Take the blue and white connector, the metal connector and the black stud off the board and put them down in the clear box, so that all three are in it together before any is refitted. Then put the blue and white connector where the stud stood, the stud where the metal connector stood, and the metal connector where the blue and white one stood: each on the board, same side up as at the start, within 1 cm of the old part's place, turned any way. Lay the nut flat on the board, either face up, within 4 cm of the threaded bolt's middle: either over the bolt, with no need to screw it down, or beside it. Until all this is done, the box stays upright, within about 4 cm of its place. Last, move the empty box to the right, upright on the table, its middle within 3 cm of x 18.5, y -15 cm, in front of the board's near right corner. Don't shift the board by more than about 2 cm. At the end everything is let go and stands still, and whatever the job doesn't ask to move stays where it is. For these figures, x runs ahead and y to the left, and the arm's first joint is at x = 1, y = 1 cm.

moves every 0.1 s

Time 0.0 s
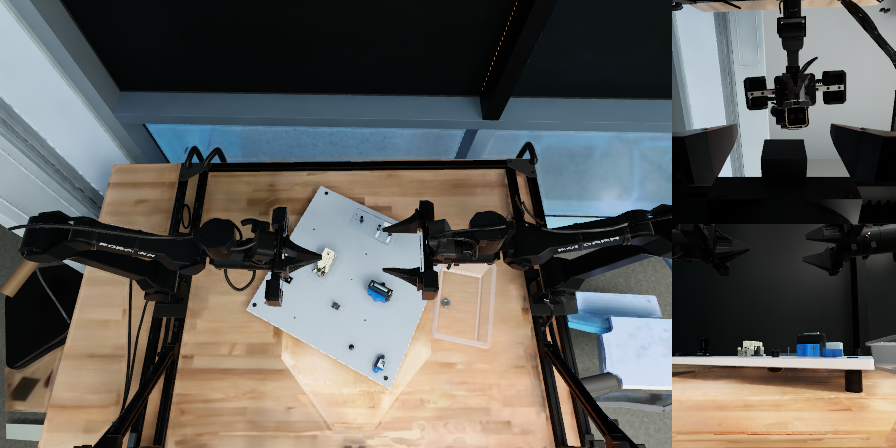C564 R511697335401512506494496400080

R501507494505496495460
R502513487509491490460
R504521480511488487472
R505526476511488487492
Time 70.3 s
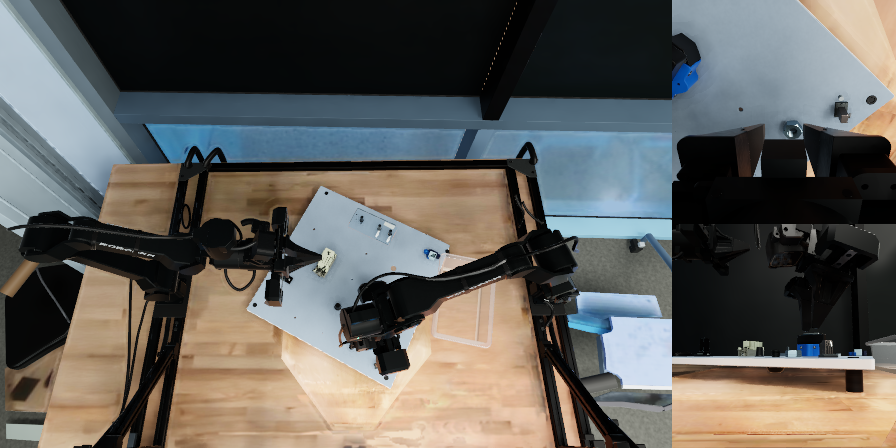C564 R510745304483599498520501402033

R526494521500506497500
R527497521500506497500
R527499522500506498500
R527500522501506498500
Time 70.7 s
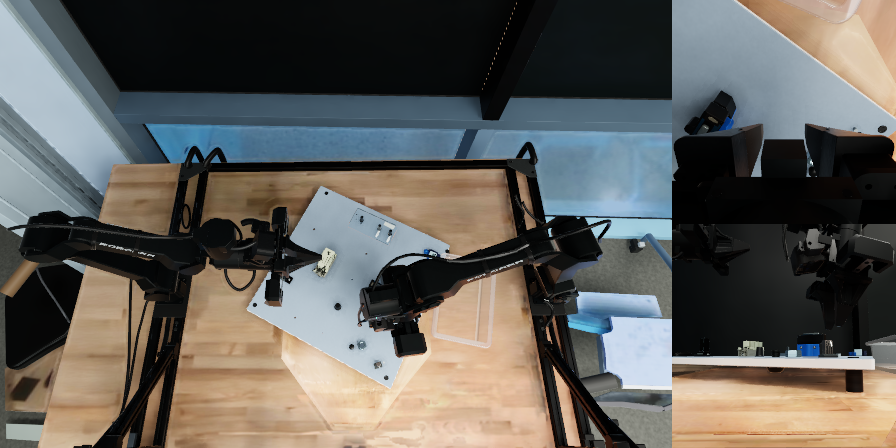C564 R521743313486599499511500401035

R527501521500506497500
R526501522500505497500
R526501523500505498500
R526500522500506498500
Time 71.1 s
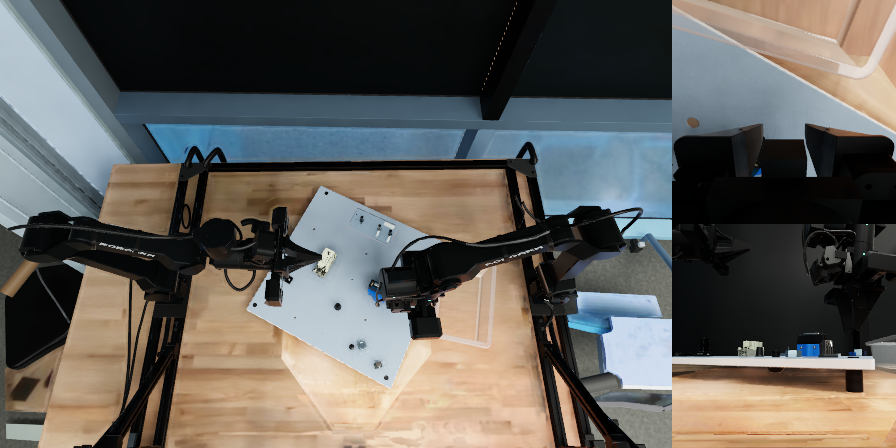C564 R530743320489599500504501400035

R526500522500506498500
R526501522500506497500
R526501522500505497500
R527501521500505497500
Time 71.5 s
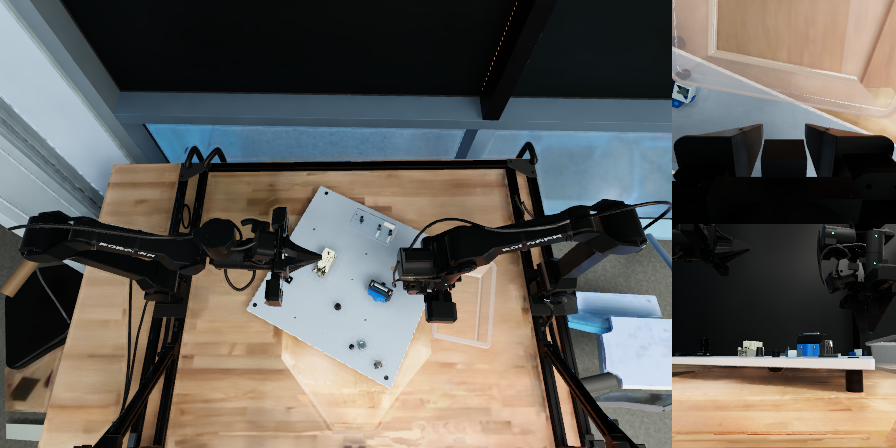C564 R542743329493600501495500400035

R527501522500505497500
R527501521500506498500
R526500522501506498500
R525500521501505498500
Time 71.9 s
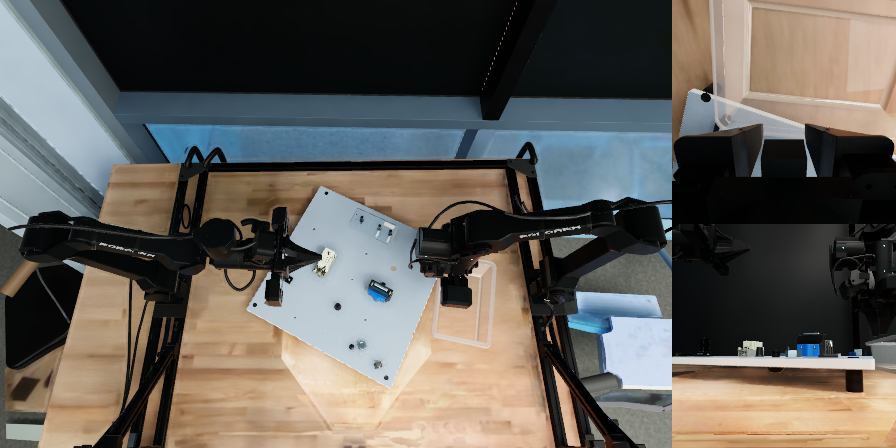C564 R553743337497600501487501401035

R516500513500503498500
R513501511500503498500
R513500511
R514500512500503499500
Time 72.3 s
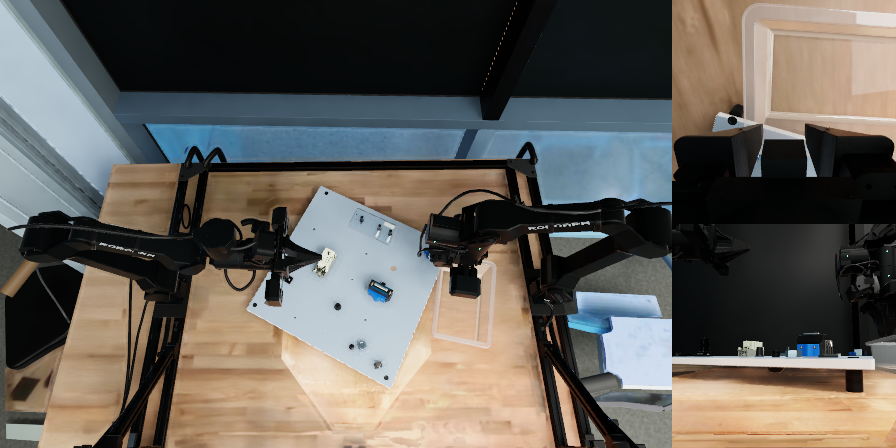C564 R558743342499600501483501401035

R511500509
R506500505500501499500
R505500504500502499500
R505500504
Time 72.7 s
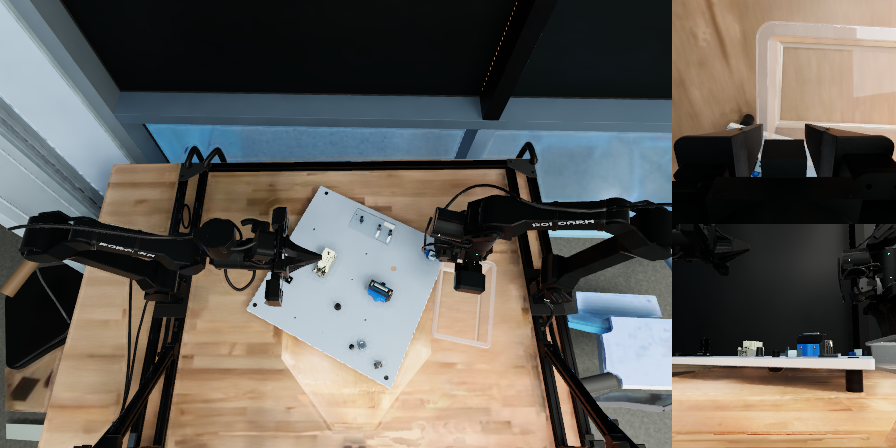C564 R562743344500600501481501402035

R506500505500502500500
R505500504
R505500503500501499500
R505500504500501499500
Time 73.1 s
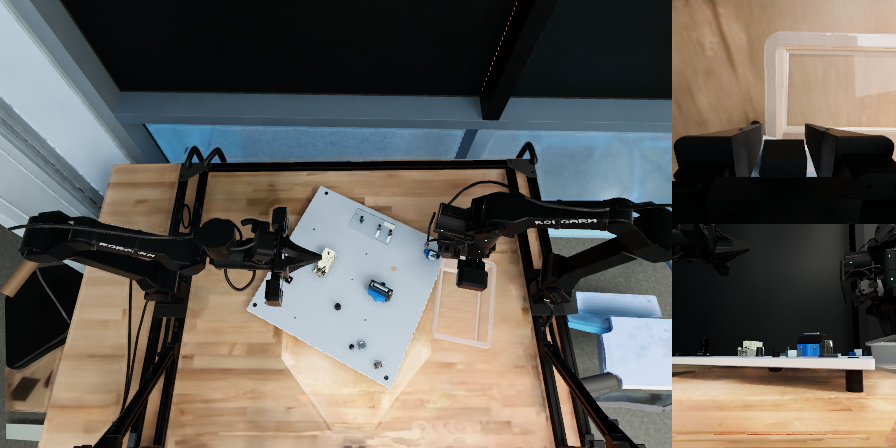C564 R564744346500600501479501402035

R505499504
R502500502
hold
hold
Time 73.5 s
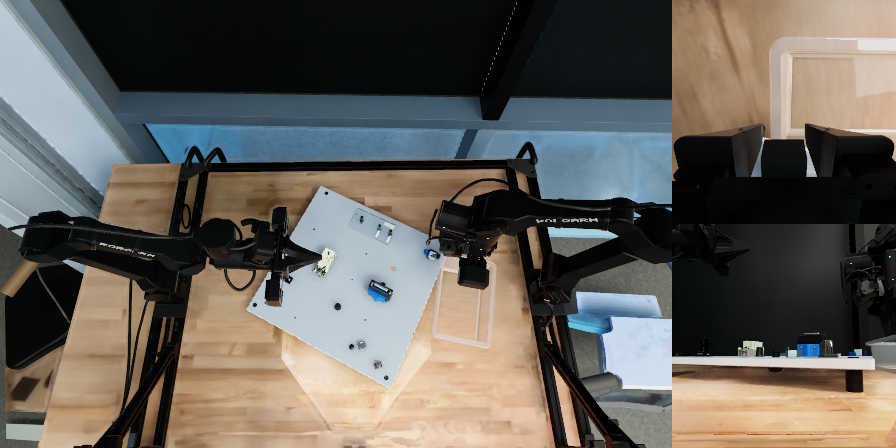C564 R565743347501600501478501402035

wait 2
R505504502501501500500
R510508505
R508514505
R503517502
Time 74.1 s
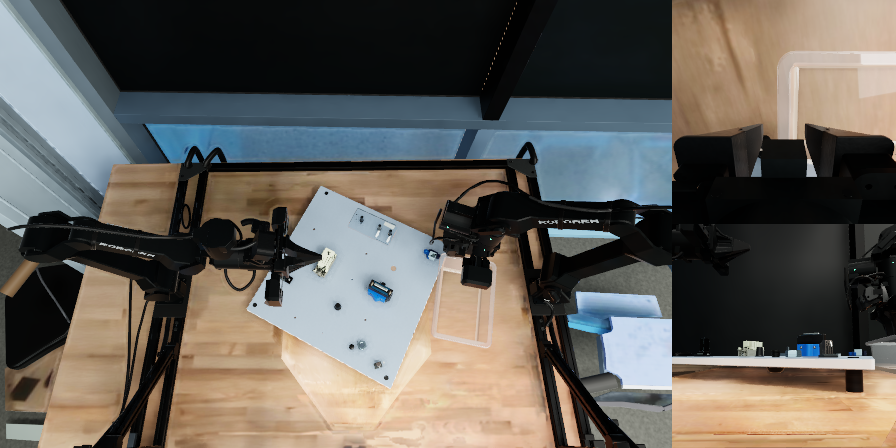C564 R568747348501600501477502403035

R501514500
R500510500
R500505500500500500465
R500501500500500500465
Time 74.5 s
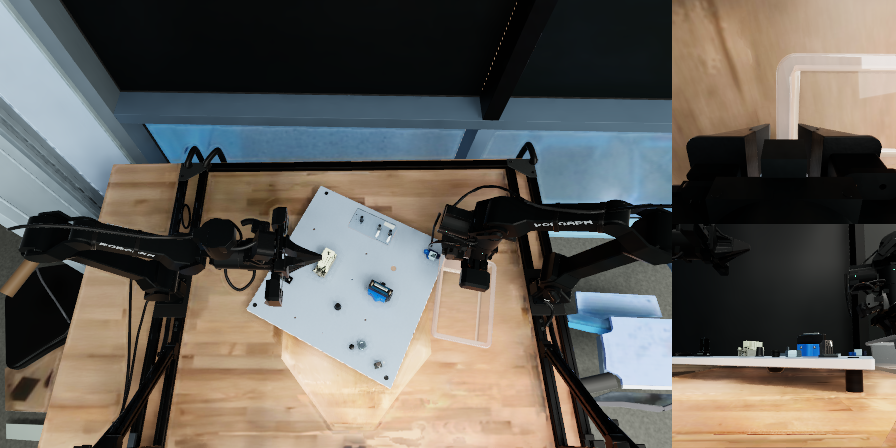C564 R568751348501600501478502403018

R500500500500500500478
R500500500500500500488
R500500500500500500488
R500500500500500500488
R500495500
R500491500
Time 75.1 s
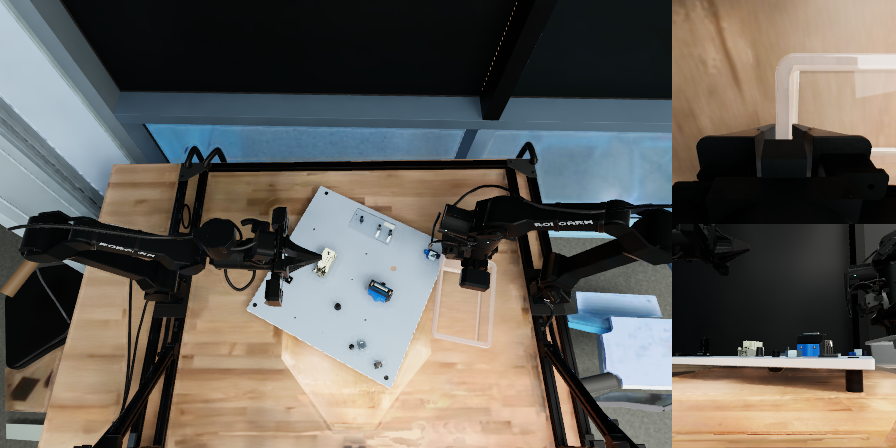C564 R568750348501600501478502403013

R500483501
R500478500
R499485500
R500495500
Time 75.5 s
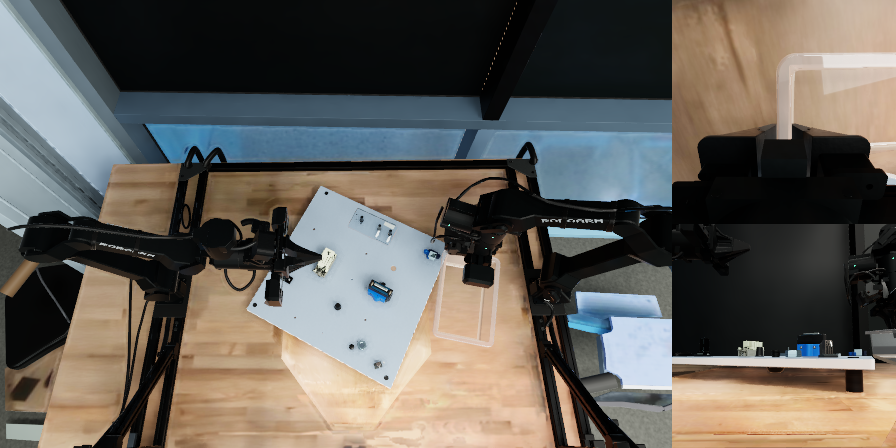C564 R568744348501600501478502403012

hold
hold
hold
R500491502500496500490
R499482504500492500490
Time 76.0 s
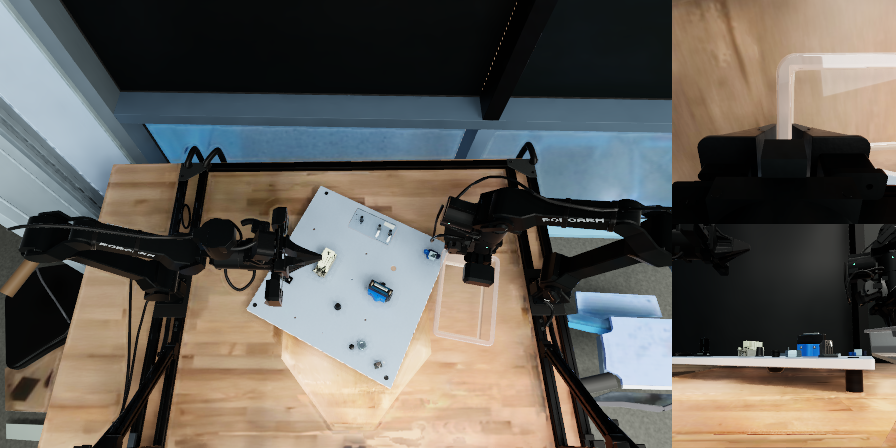C564 R568742348501600502481502402012

R498478513500489500490
R497478522500489500490
R496485531501490500490
R496492534501489499490
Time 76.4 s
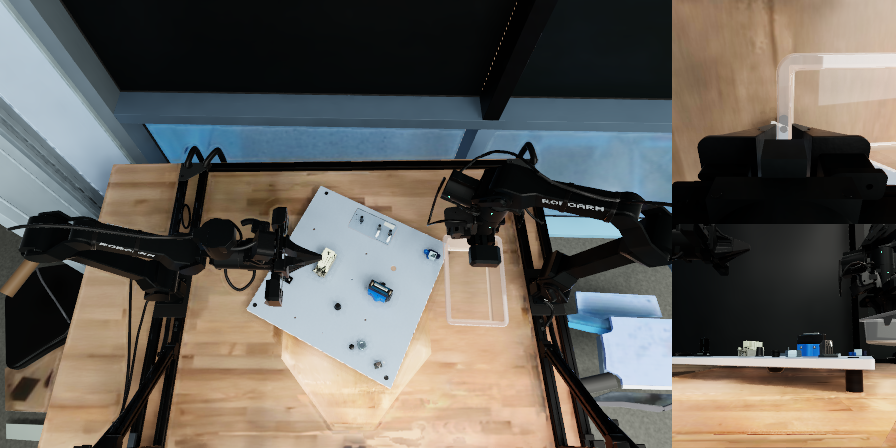C564 R567735358501600501495501400012

R496497536500489499490
R496498536500489500490
R496500535501489500490
R495500536501489500490
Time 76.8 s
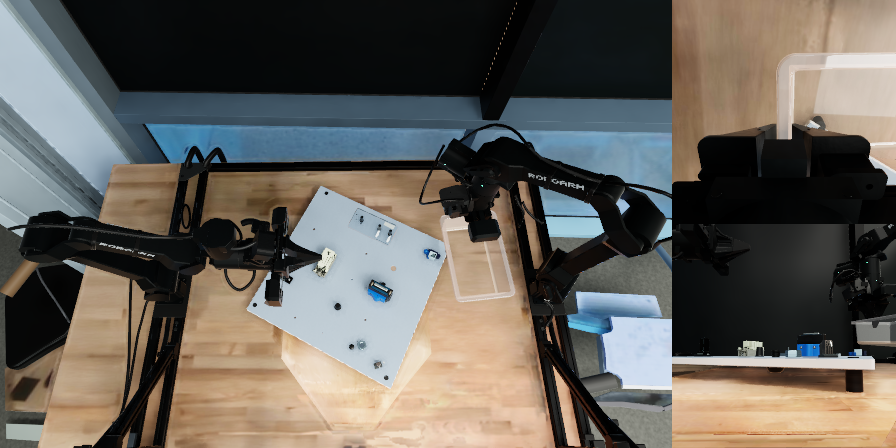C564 R566735370502600501509501400012

R495499536500490500490
R496498537500490500490
R496501536501489500490
R496504535501489499490
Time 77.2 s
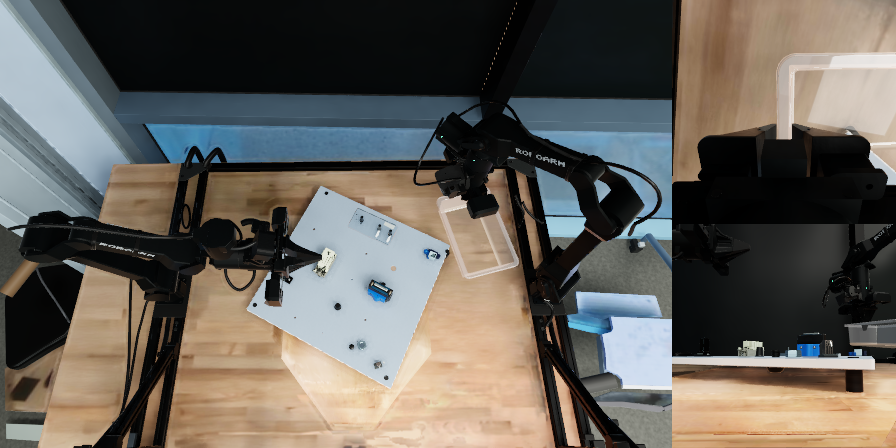C564 R565735386501600501525501403012

R496513530500489500490
R496518524500490500490
R498515515500493500490
R498514508500496500490
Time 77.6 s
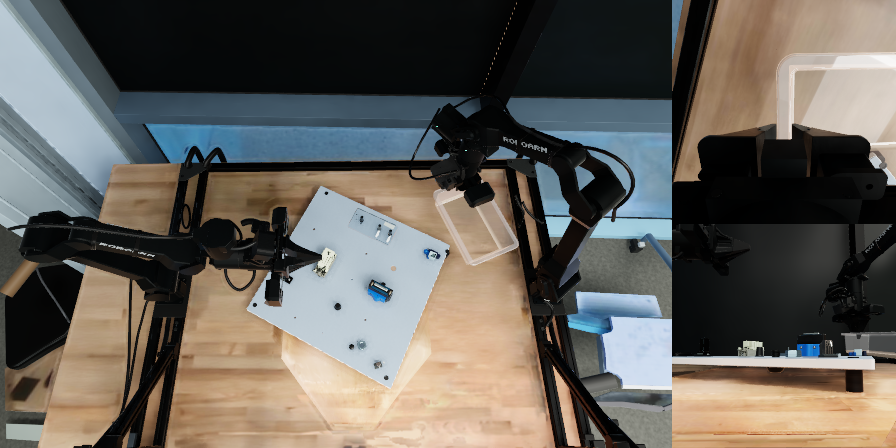C564 R564741395501600501536501407012

R499515504500497500490
R500516502
R499513502500498500490
R500510502500498500490
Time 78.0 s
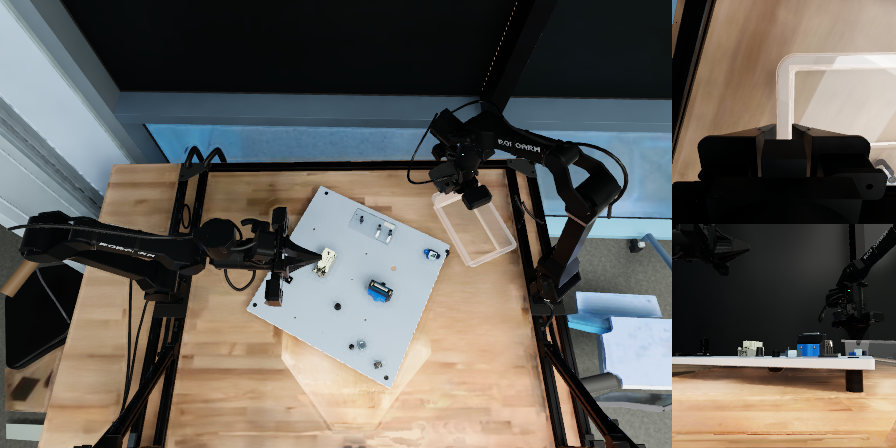C564 R564747396501600501539500408012

R500509501
R500507500
R500507500
R500507500
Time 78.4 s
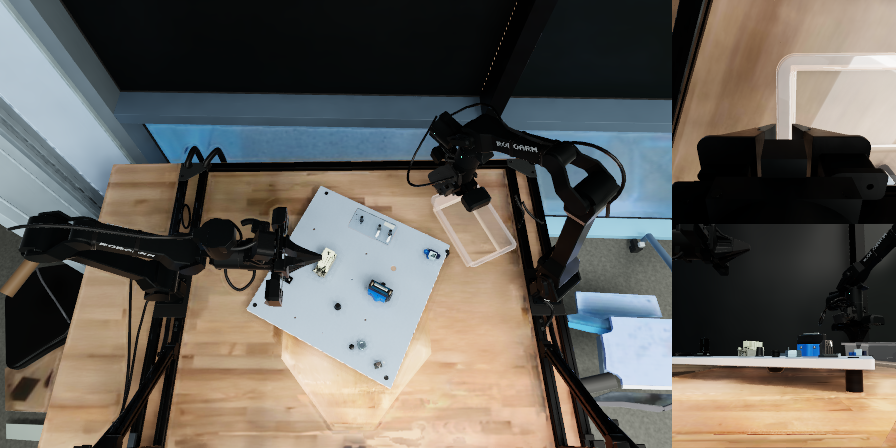C564 R564749396501600501540500408013

R501507500
R501506500
R500503500
hold
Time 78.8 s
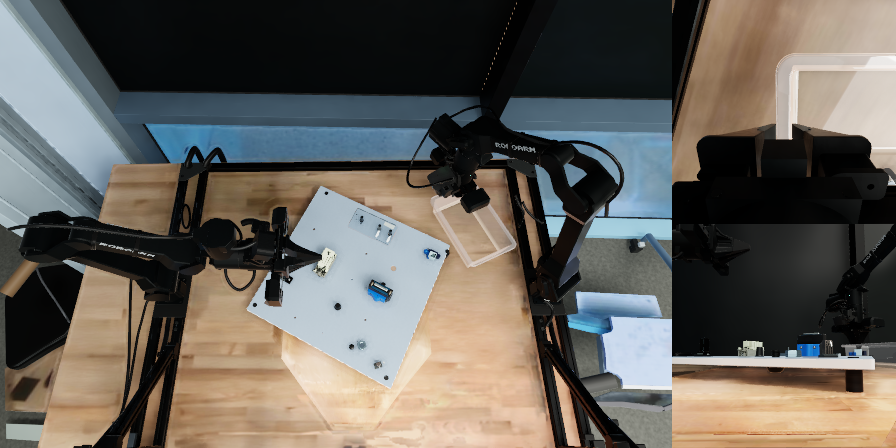C564 R564751396501600501540500408013

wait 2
R501501500500500500520
R501500500500500500520
R500500500500500500516
hold
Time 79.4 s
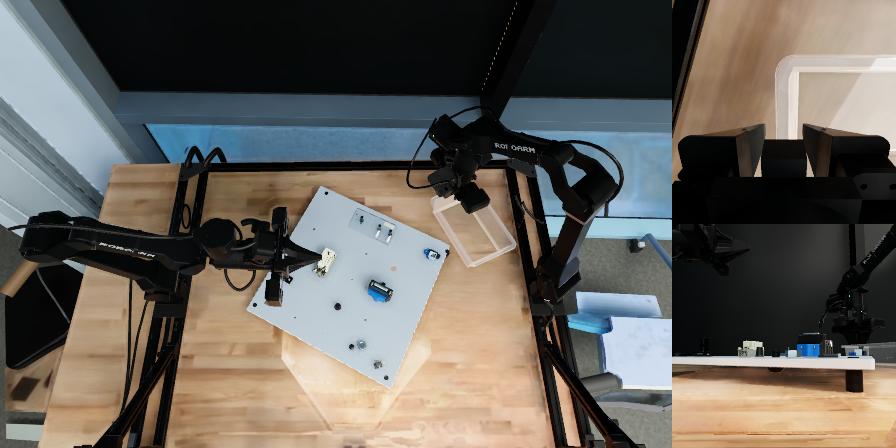C564 R564751396501600501540500408031

hold
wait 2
R500493500
R500486500
R501475500
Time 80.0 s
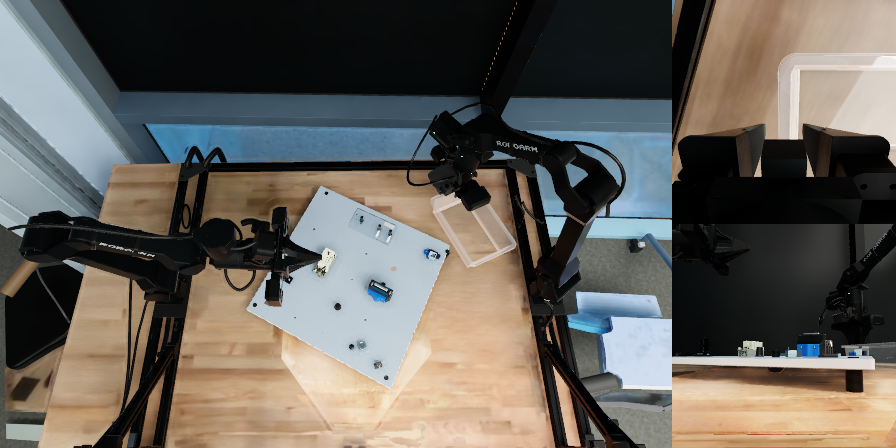C564 R564747396501600501540501408031

R501468499
R500468500
R500473499
R500485500
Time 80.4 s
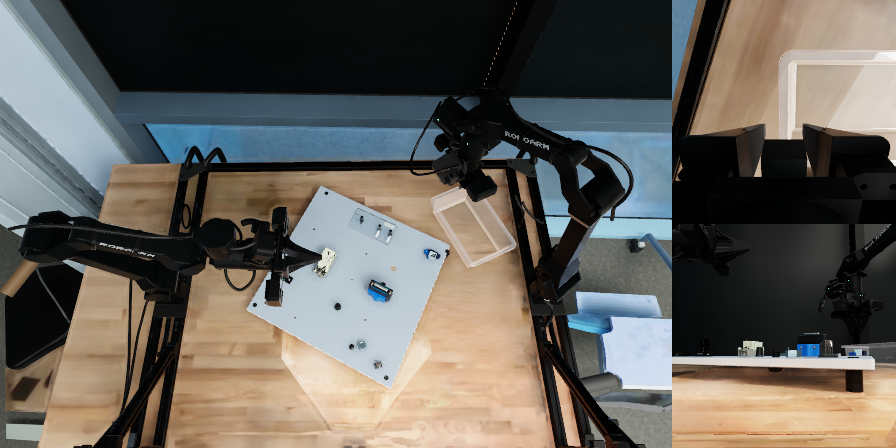C564 R564736396501600501540501408031

R500495500
hold
hold
hold
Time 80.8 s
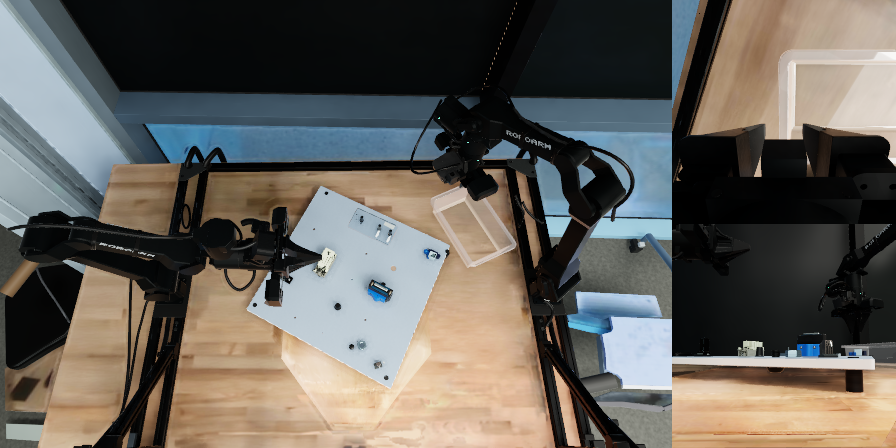C564 R564735396501600501540501408031

hold
hold
hold
hold
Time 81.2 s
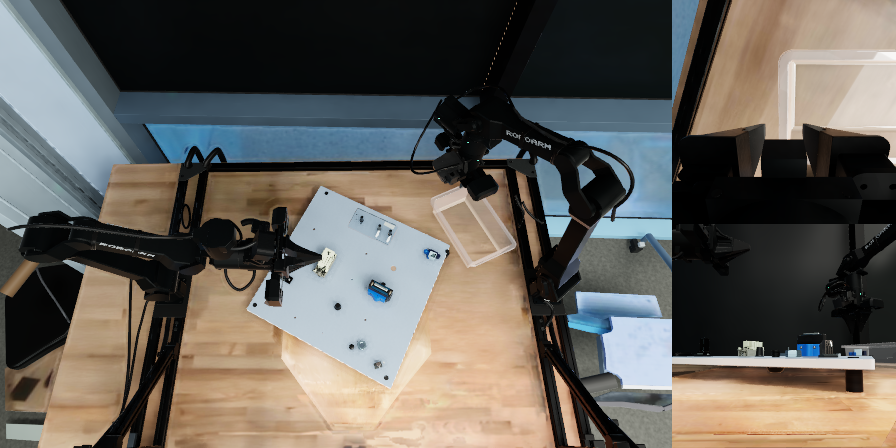C564 R564735396501600501540501408031

hold
hold
hold
hold
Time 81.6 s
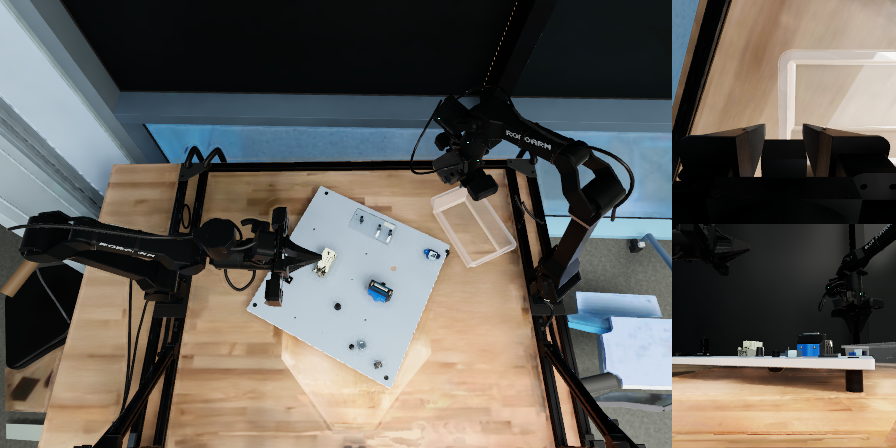C564 R564735396501600501540501408031

hold
hold
hold
hold
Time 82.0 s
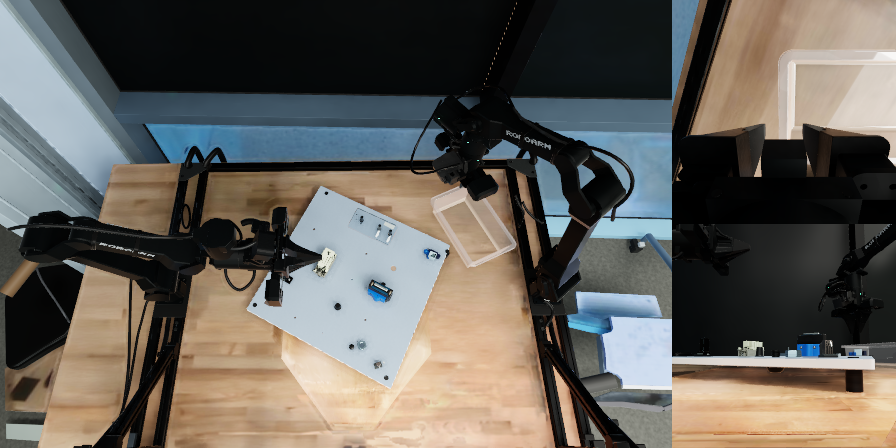C564 R564735396501600501540501408031

done
